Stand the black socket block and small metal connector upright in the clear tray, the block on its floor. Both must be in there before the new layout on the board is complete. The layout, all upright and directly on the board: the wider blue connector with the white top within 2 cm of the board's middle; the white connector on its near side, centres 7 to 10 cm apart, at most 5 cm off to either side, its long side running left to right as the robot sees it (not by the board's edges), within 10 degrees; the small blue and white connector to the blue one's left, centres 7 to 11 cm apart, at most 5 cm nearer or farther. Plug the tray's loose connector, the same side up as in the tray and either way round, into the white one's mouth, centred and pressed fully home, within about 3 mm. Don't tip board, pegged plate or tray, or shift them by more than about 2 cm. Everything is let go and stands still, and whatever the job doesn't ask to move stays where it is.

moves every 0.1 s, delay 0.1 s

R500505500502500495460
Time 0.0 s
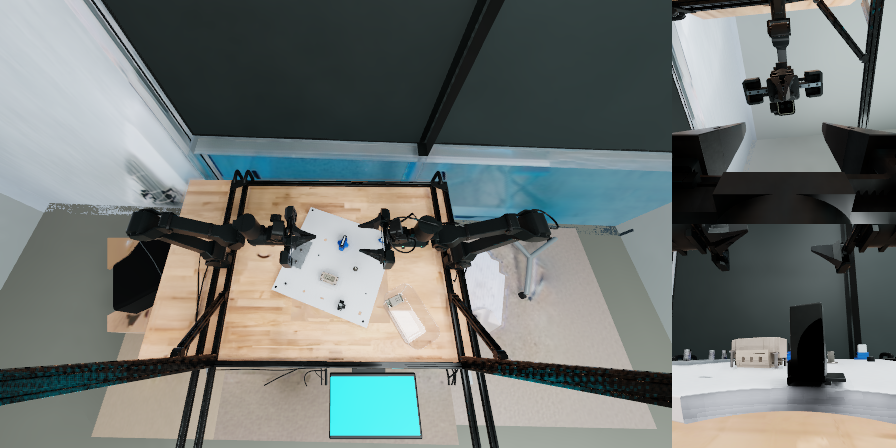C565 R523685324400501501499492400080

R499510500504500490460
R499522500508499479467
R499532500511498470486
R500540500513495462495
R500543500514493458500
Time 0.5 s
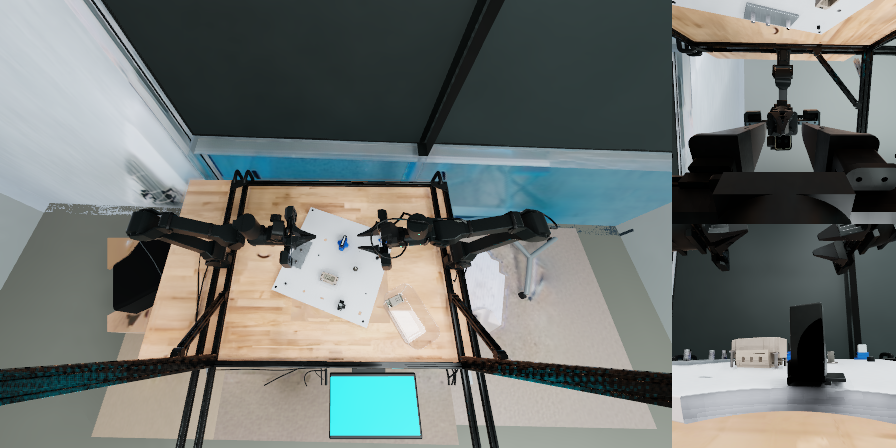C565 R522694324406533501501504400036

R501545500513491457500
R501545500512489457500
R501544500510487457500
R502544499509486457500
R503540499506486461500
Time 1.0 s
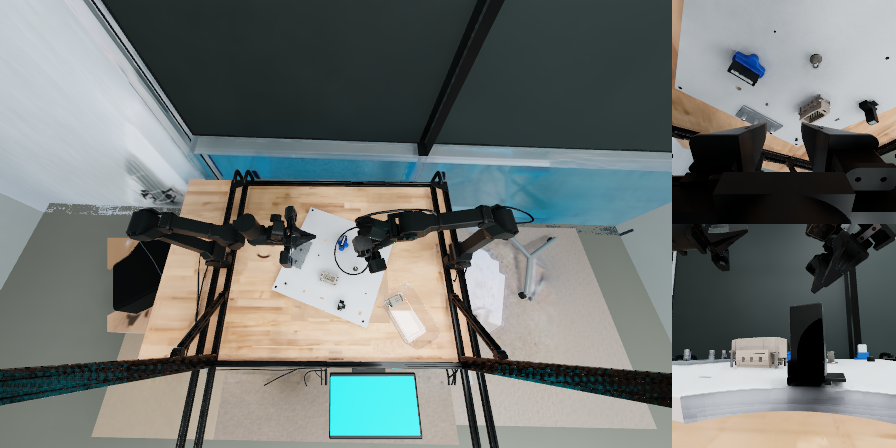C565 R523716324454589500528515405035

R503536500503486464500
R502525500501490474500
R502516500500494483500
R500507500500498493500
R500502500
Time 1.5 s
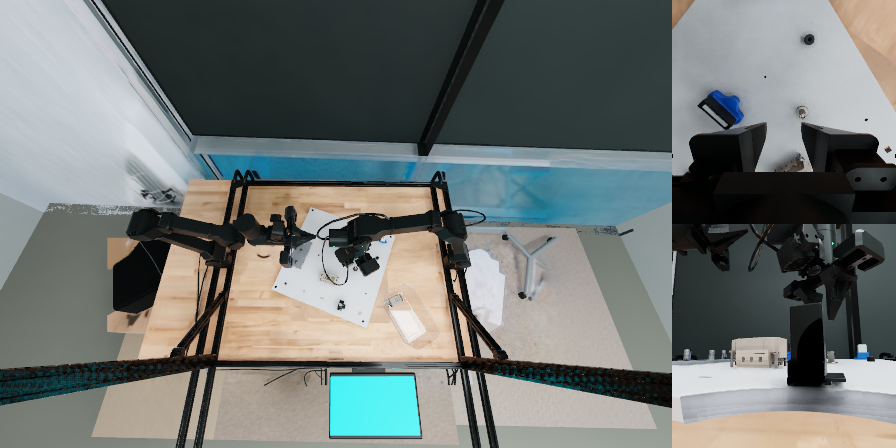C565 R524730324498600500548501413035

hold
hold
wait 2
R501502492
R502504485
R501520481
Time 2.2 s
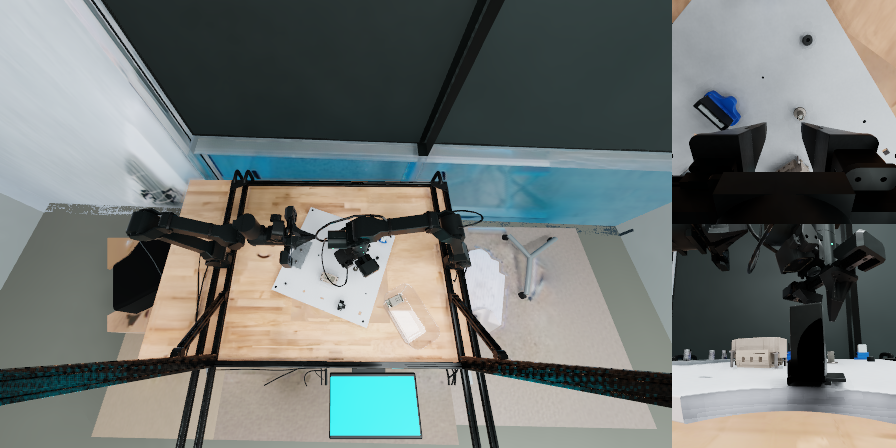C565 R524730322500600500549500413035

R499536482
R500537489
R500529497
R499517501
R500511501
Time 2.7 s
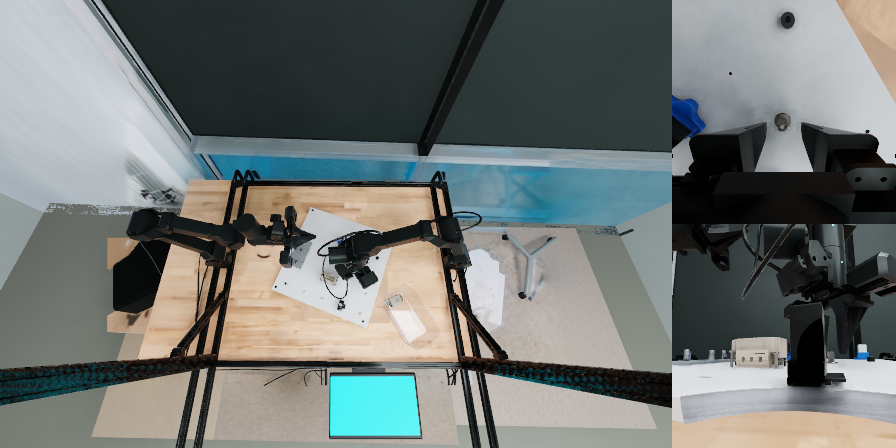C565 R525744317500600500549500413035

R500505500500500500464
R500502500500500500464
R500500500500500500477
R500500500500500500483
R500500500500500500483
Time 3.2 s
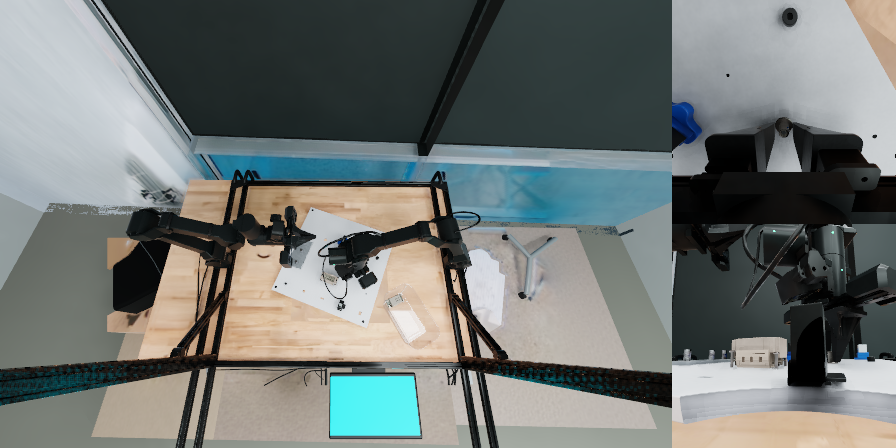C565 R524746317500600500549501413018

R500500500500500500483
R500495500
R501491500
R500481500
R500473500
R500477500
R500484500
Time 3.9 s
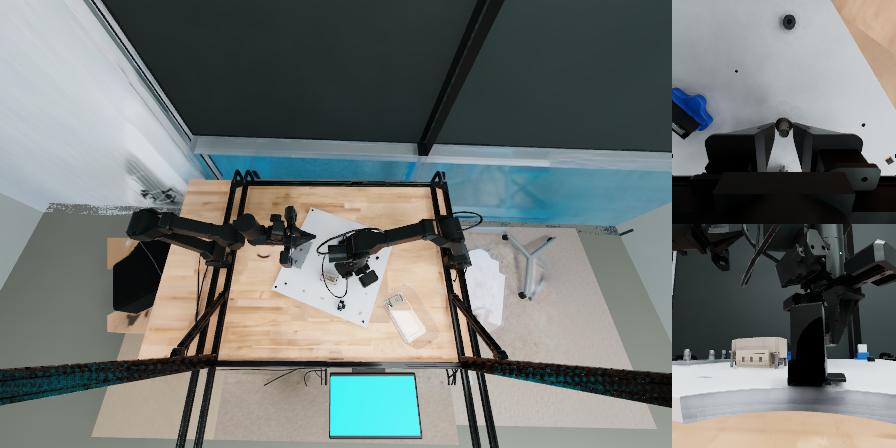C565 R524738317499600500549501413018

R500493500
R500497500
hold
hold
R504500495
R509501490
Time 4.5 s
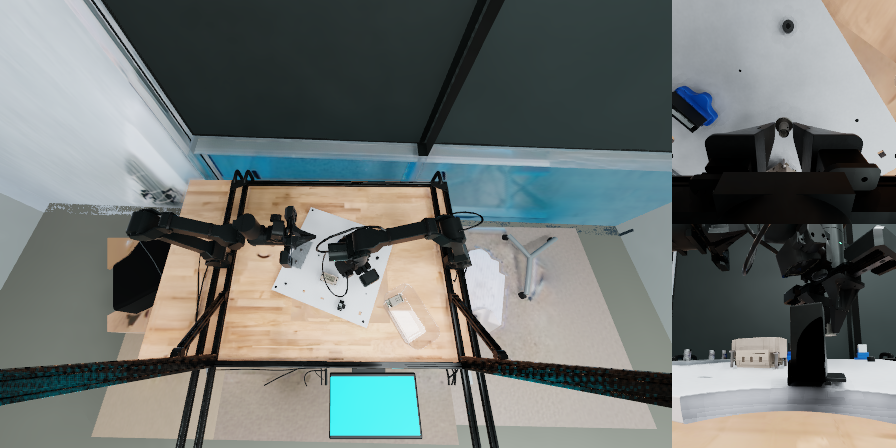C565 R525735317500600500549501413018

R520501478
R529500468
R538500457
R542501453499500500490
R544501451
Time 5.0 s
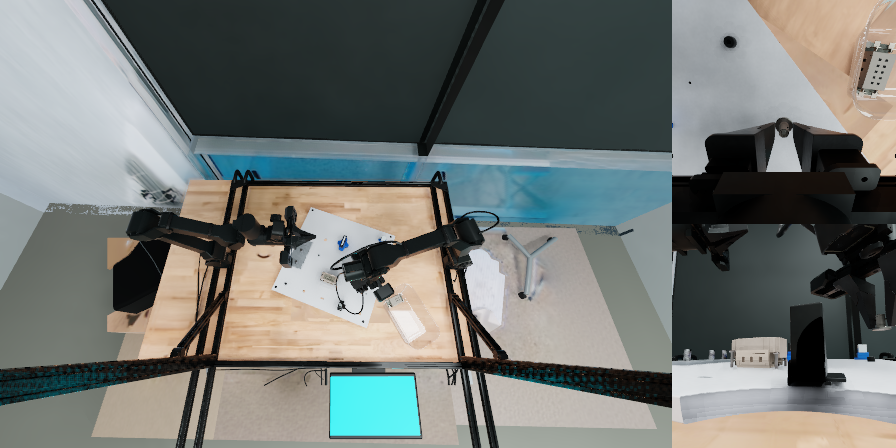C565 R538735302500600500549501413017

R544500451
R544500451
R543501451499501500490
R536508459
R530515467
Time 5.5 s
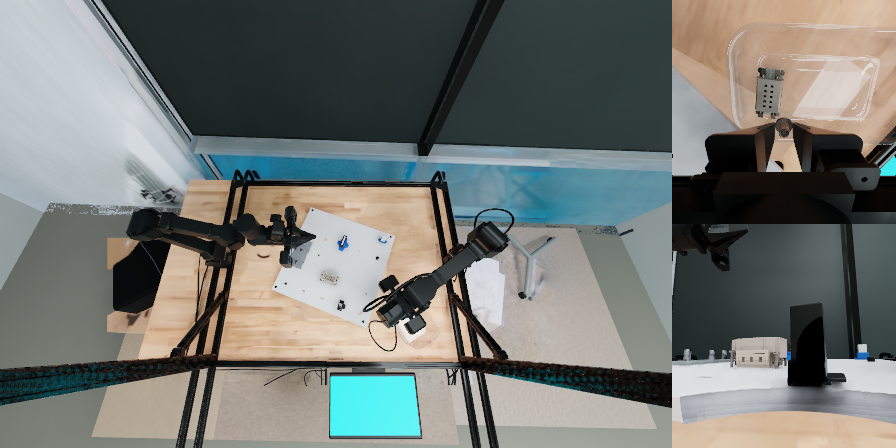C565 R560736278500600500549500413017

R516527482
R506536492
R500532499
R500523500
R500514500
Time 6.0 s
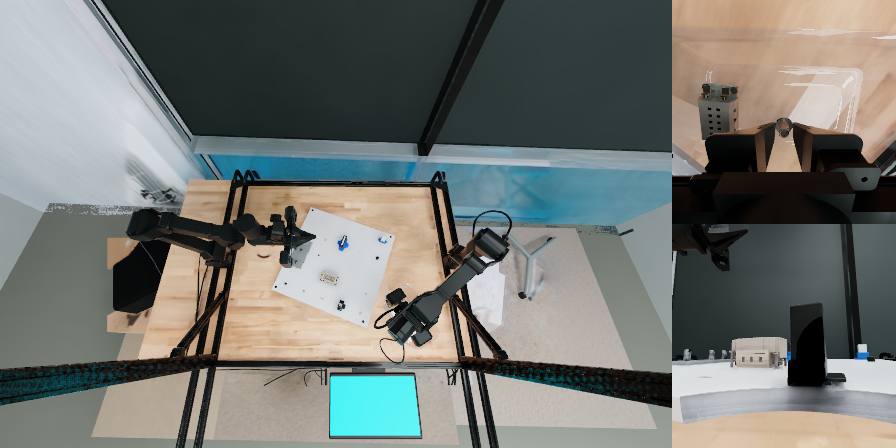C565 R566749271499600500549500413017

R500509500
R500504500500500499515
R500501501500500499515
R500500500500500500513
hold
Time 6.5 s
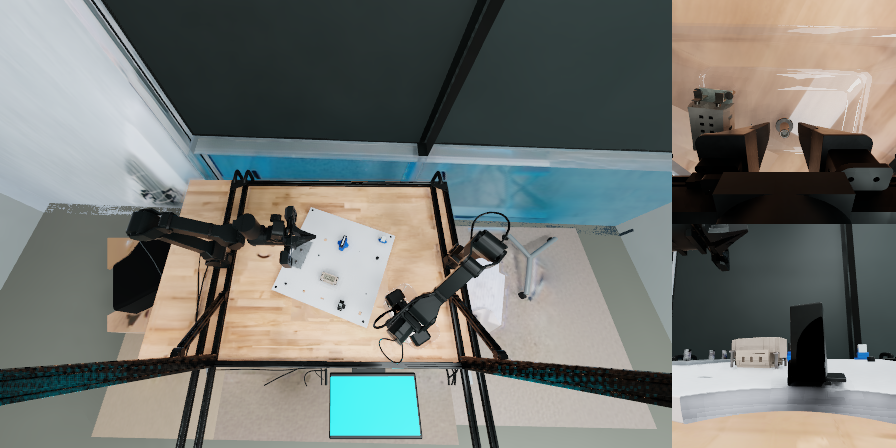C565 R566752271500600500549500413030

hold
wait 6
R500493501
R500486501
R499468500
R500454500
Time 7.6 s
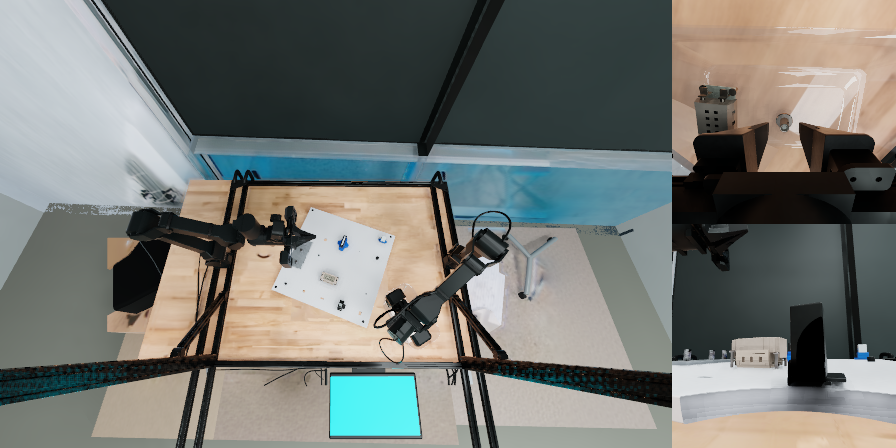C565 R566748271500600500549500413031

R489452503499495501500
R479458506498490501500
R458471510496481503500
R444484513496475503500
R436494515495471505500
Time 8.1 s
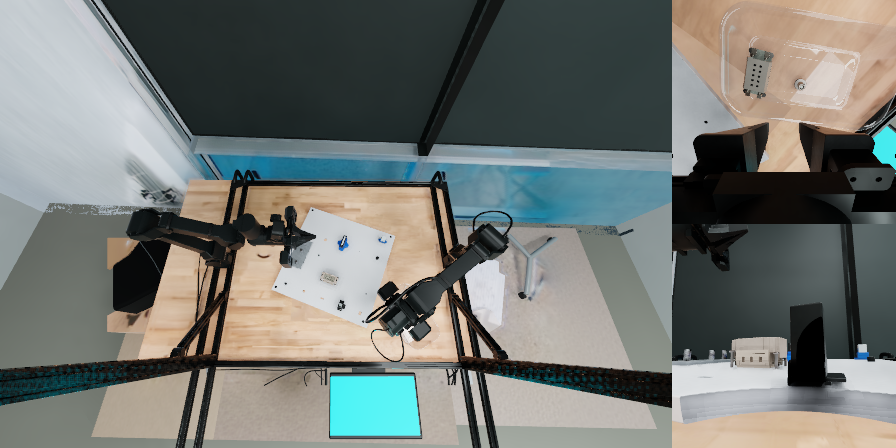C565 R554729274498600496564498423031

R435497514495471505500
R440499513496473506500
R446498511496476506500
R463499507497484504500
R476499505499490503500
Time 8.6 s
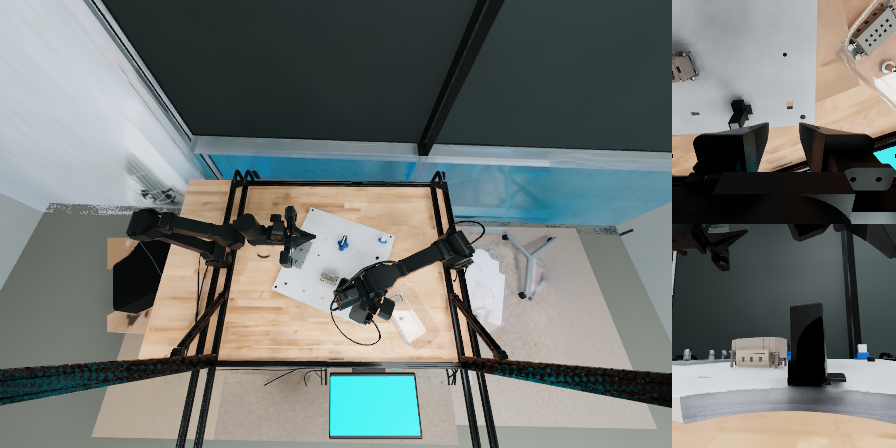C565 R525728281494599485591499459031

R490500502500496501500
R497500500
hold
hold
hold
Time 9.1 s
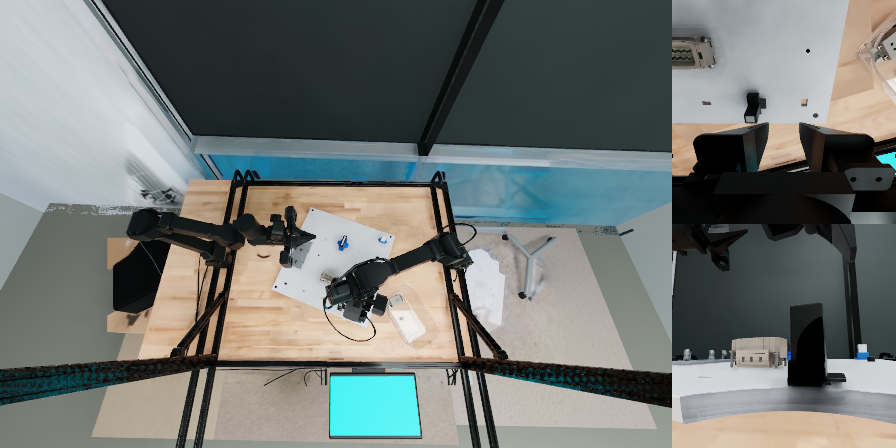C565 R521728281494598484593500464031

hold
R492500501
R486500501
R475502501
R468504501
R477515501
R490524500
